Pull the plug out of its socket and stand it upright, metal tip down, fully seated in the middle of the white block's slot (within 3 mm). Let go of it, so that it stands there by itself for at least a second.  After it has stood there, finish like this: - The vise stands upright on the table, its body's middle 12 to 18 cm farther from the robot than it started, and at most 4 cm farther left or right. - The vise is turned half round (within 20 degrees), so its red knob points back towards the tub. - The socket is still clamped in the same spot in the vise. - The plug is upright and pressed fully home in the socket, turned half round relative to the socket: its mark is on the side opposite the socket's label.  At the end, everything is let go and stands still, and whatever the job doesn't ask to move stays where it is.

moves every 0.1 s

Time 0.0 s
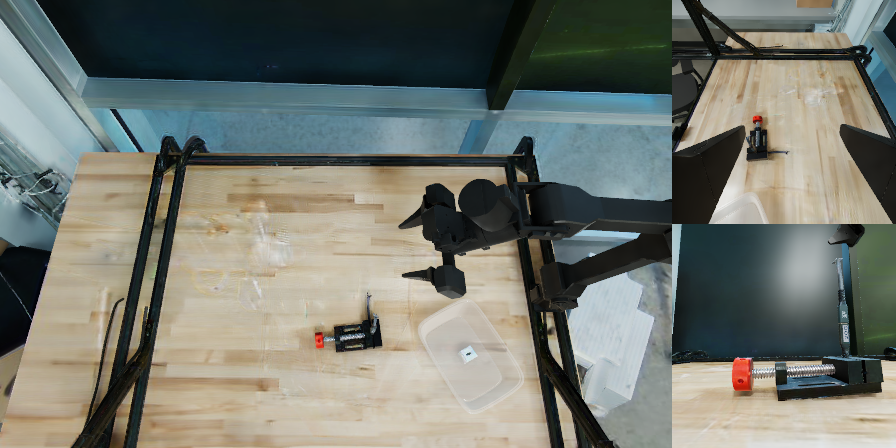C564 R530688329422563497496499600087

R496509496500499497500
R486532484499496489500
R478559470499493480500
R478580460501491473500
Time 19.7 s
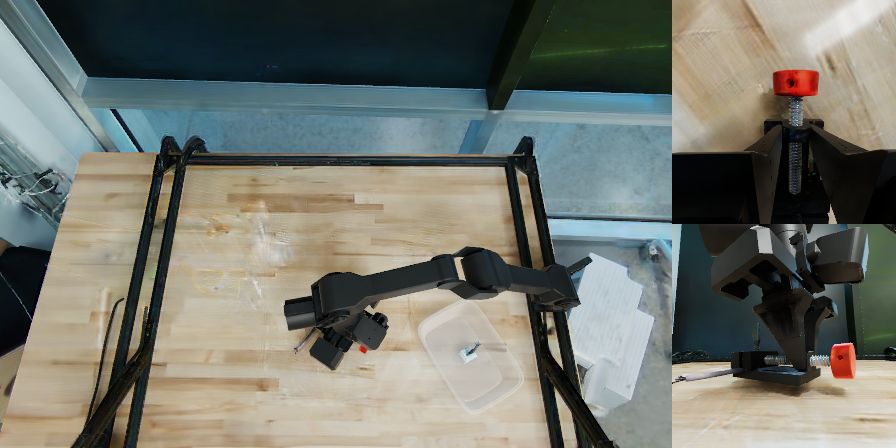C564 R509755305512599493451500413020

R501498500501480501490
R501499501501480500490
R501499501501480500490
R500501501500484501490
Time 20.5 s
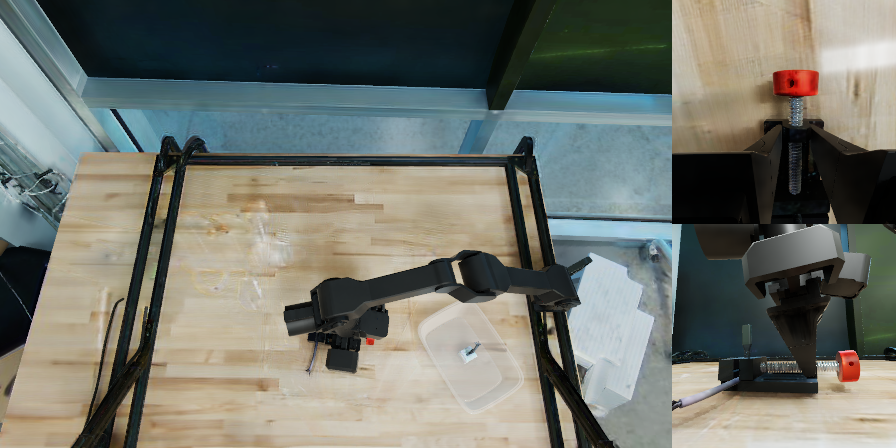C564 R511757305514599498488500401020

R499502499
R499503500
R499503500
hold
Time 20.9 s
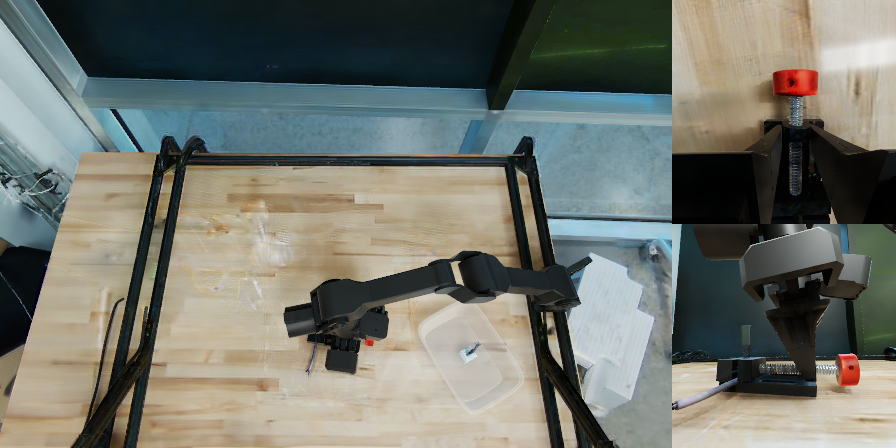C564 R511757305514599499488500401020

hold
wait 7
R501500501500500500522
R501501500500499500522
R500500500500500500520
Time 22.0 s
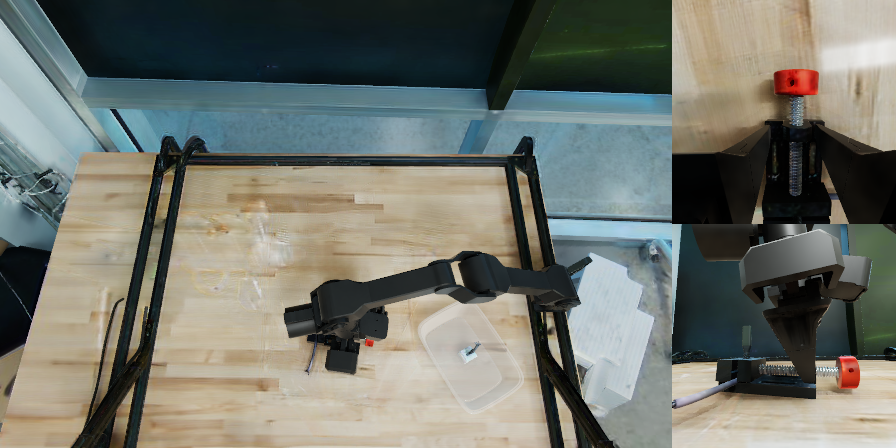C564 R510758305513599499488500401041

hold
hold
hold
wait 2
R500494500500500502500
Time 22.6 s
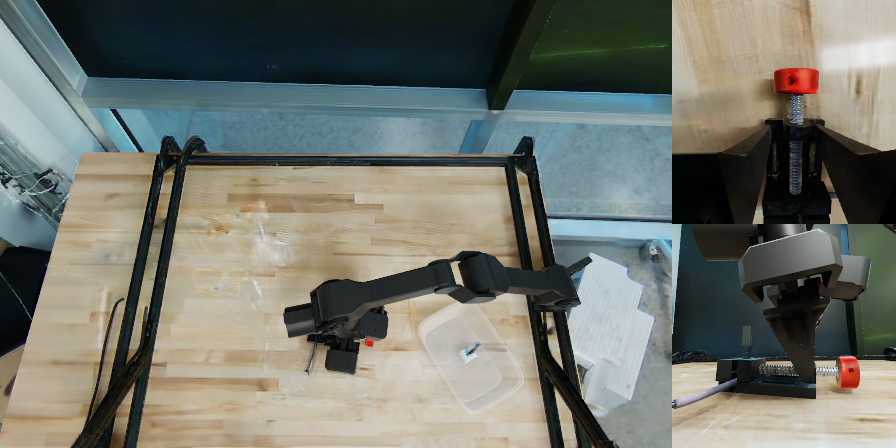C564 R511757305513599499488500401039

R500487500500500503500
R501485500500500503500
R500484500500500504500
R500489501
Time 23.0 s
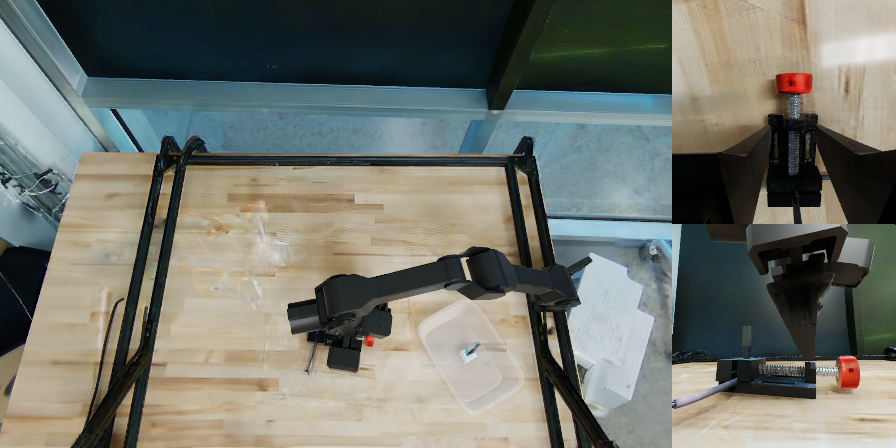C564 R511752305509600498488499401039

R500490500501500504509
R500487500501500507509
R500485500502500508500
R499491500501500505500
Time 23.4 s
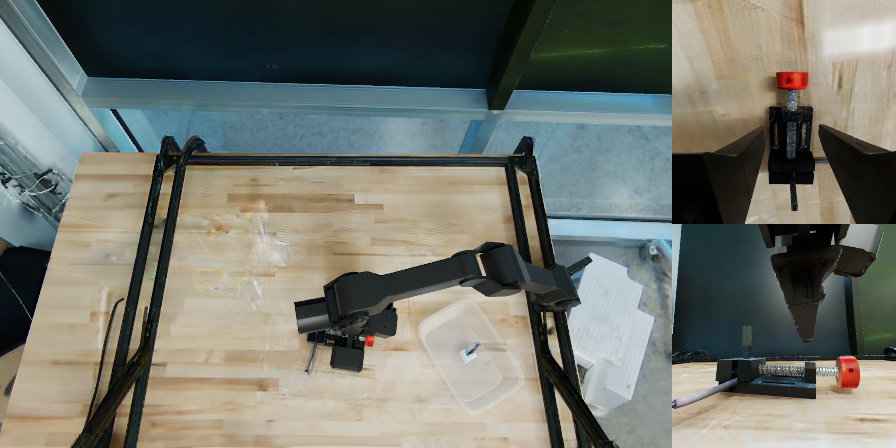C564 R510747305500600500489500401048

R499497500499524501500
R500500501498547500500
R500500500497559499500
R500501500497559499500
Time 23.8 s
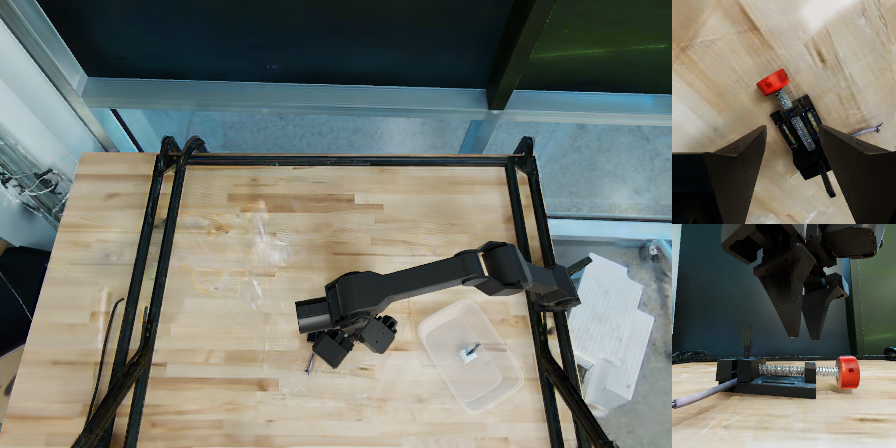C564 R510746305500600500433500425048

R500500500497559499500
R501502500497559499500
R500501501497558499500
R500501501497559499500
